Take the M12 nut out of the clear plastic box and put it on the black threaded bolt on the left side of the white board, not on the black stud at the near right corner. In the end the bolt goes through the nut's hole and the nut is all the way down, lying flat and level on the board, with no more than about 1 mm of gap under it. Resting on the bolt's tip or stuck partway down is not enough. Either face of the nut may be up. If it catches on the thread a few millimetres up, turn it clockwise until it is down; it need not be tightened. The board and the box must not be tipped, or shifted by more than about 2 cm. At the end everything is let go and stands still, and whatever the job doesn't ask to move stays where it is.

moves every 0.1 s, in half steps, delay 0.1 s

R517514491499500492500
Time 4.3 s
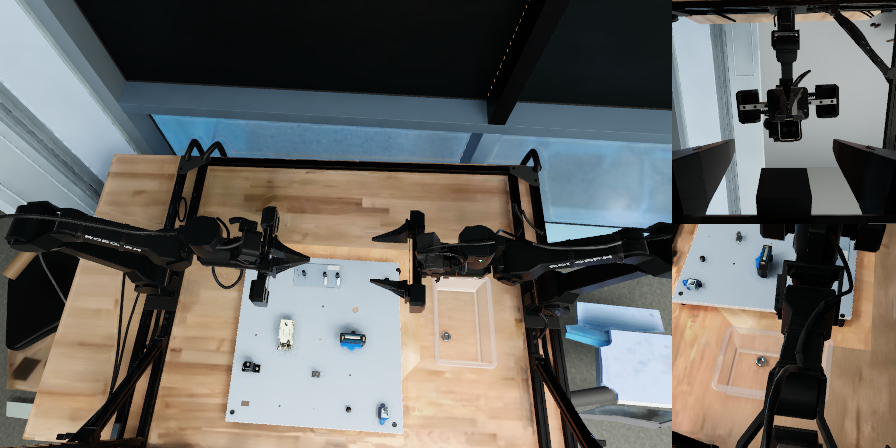C565 R513699319401512508491496400080

R537526479499500484500
R564550466499498462493
R581562456498496446493
R591568450497496432483
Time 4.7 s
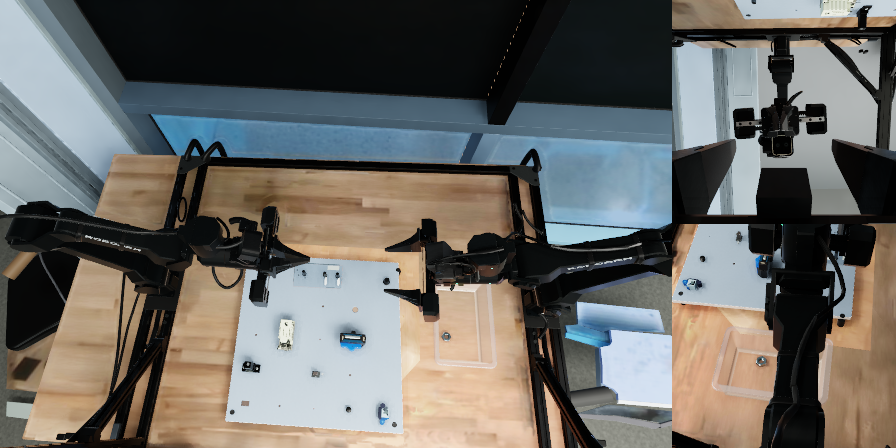C565 R525707313406535506493498400075

R591566452497496426487
R591562454497496424479
R591564454497496422486
R591570454497496424481
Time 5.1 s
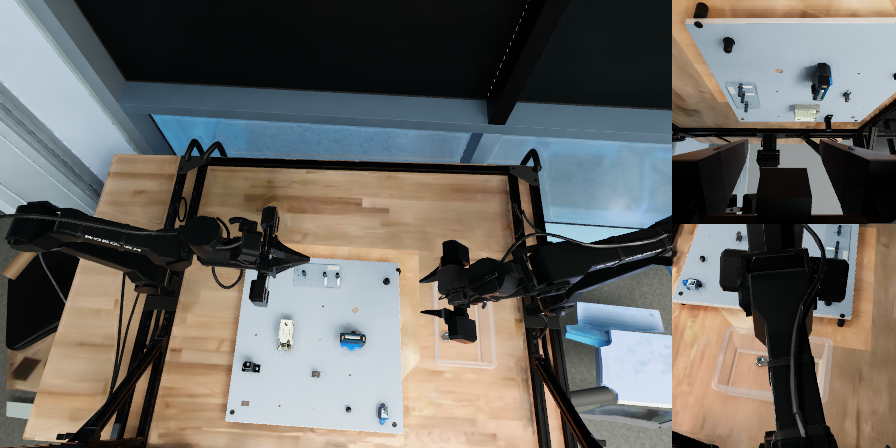C565 R544719303436577503495499400051

R591576456499496424488
R576588463498496434491
R562596472498498446500
R539586485500500468500
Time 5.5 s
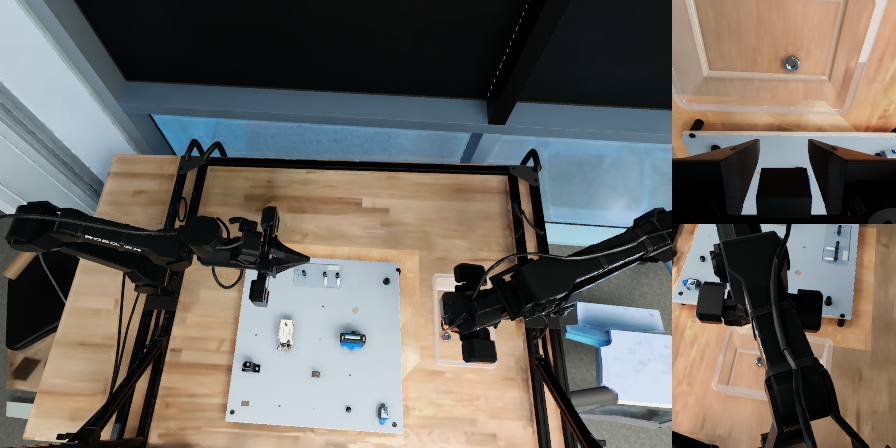C565 R559735296477597501497500400038

R522568495499500488500
R506536500
R502514500
hold
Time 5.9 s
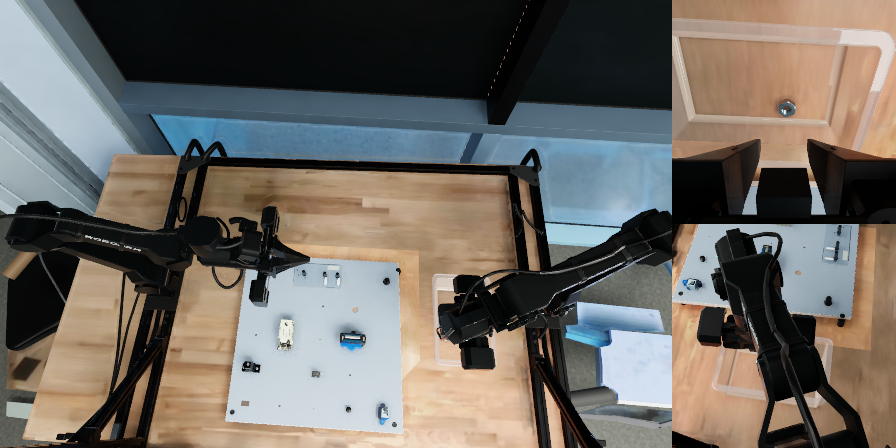C565 R562743295482598501497500400037

hold
hold
R500524496500506500500
R502550494500512498500
R502568494500508498500
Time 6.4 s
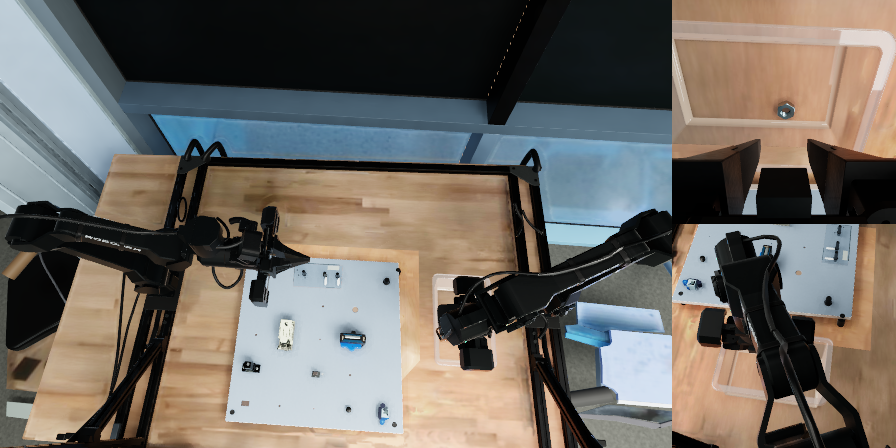C565 R562749294483598501492500400037

R500568498
R502556500
R500540500
R500520500
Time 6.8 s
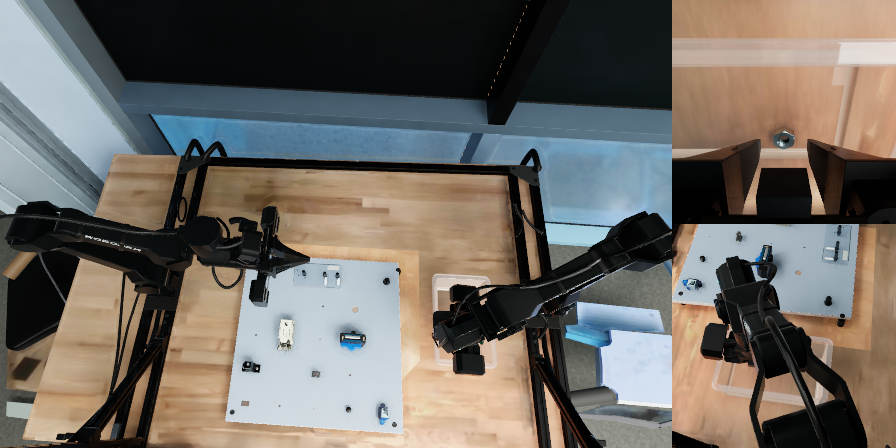C565 R562759294483598501492500400037

R500508500
hold
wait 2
R502504502
R500506502
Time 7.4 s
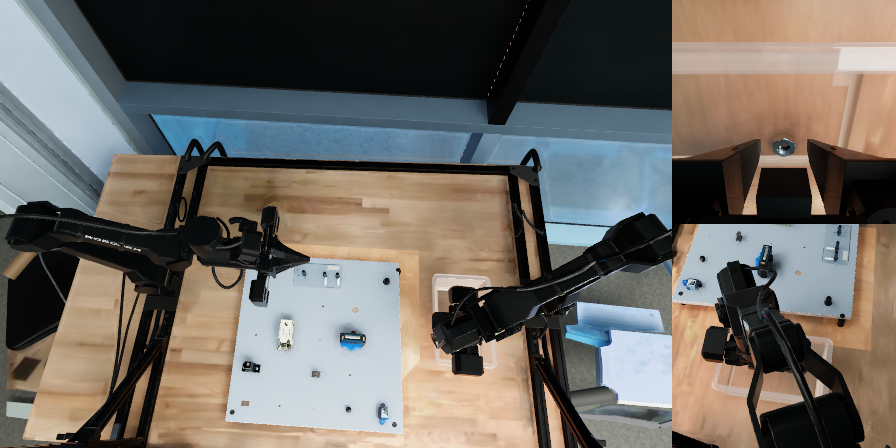C565 R562760294483598501492500400037

R500508500
R500506498
R500508500
R500508500
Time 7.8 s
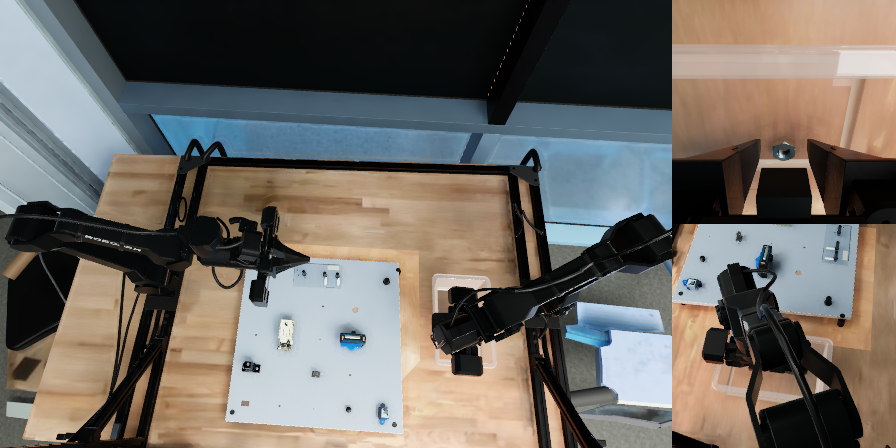C565 R562761294483598501492500400037

R500508500
R502508500
R500506500
R500506500
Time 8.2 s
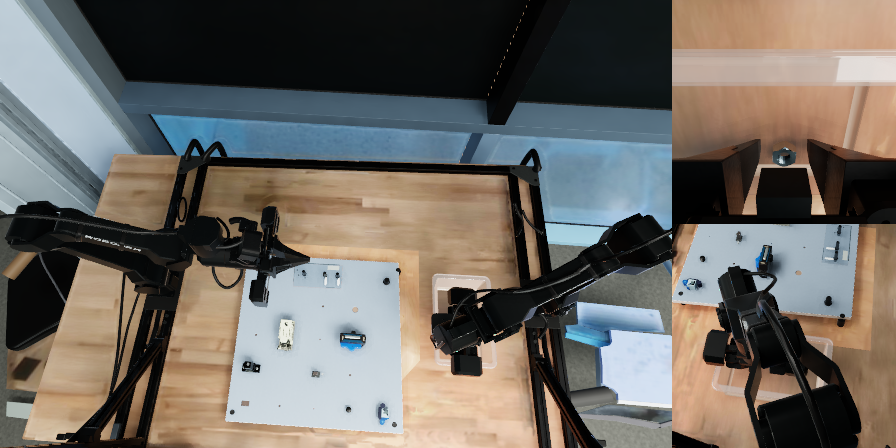C565 R562762294482598502492500400037

R500500500
R500500500
R502500500
R502498500
hold
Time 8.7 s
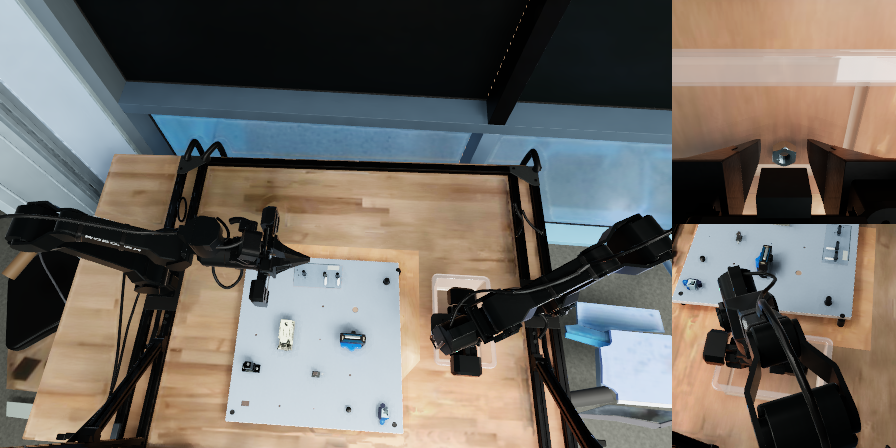C565 R562762294482598502492500400037

hold
hold
R500498498
hold
R500498498500500500463
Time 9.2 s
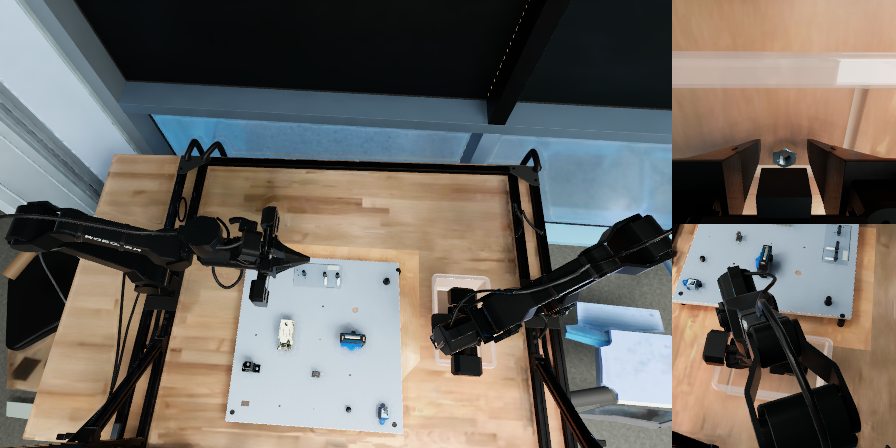C565 R562762294483599502492500400031

R500498500500500500463
R500498498500500502476
R500498500500500502483
R500500500500500500483
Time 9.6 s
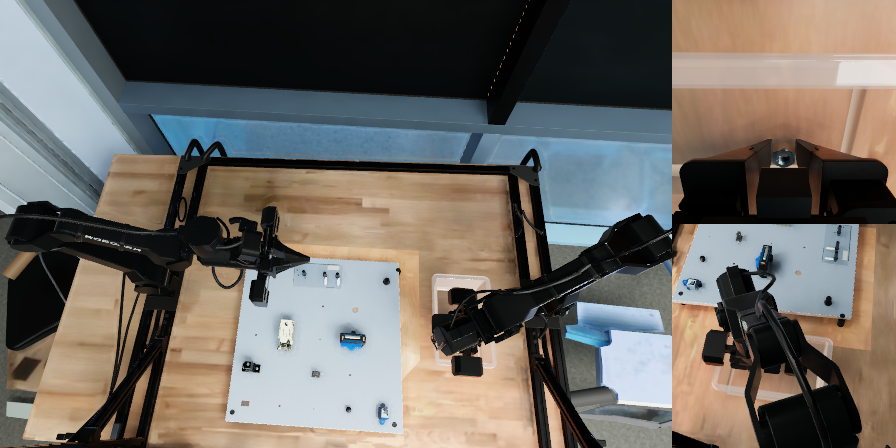C565 R562762294482598502492501400018

R498500500500500500483
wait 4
R502474502
R504450504
R507416508
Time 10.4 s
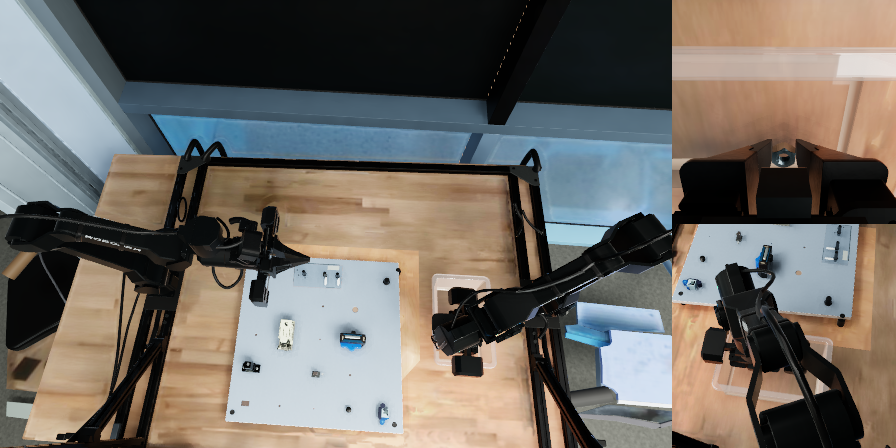C565 R563757294483598502492500400018

R511396509500498500490
R498402498498488502490
R485424489500478502490
R454458469500466502490
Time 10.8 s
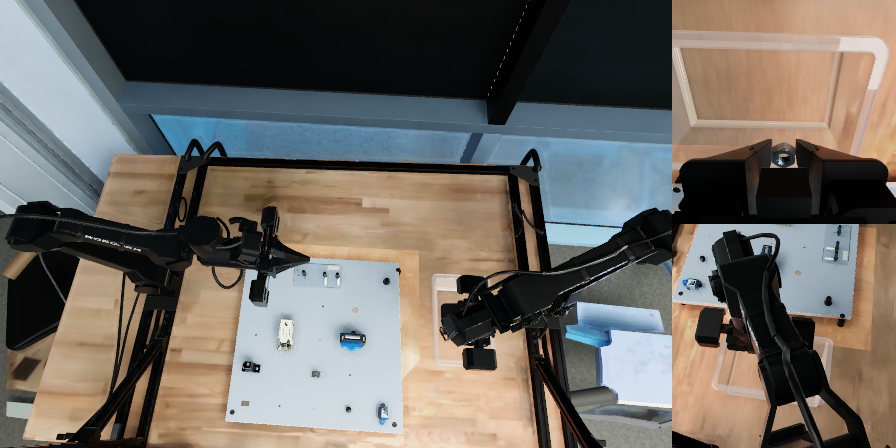C565 R562739294481598500499500400018

R433482454500458502490
R412502442502444502490
R401506433502432502490
R397510431502424502490
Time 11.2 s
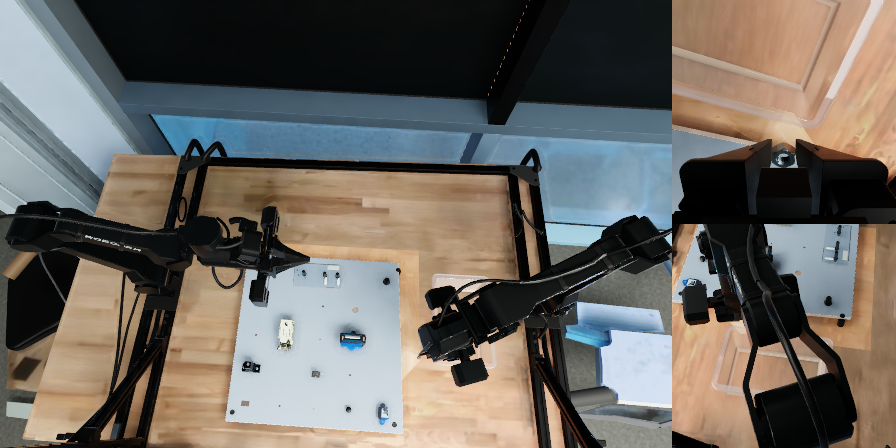C565 R546738284482598493535500406018

R397508431500422502490
R399510431500422502490
R397508431502422504490
R397512431502430502490
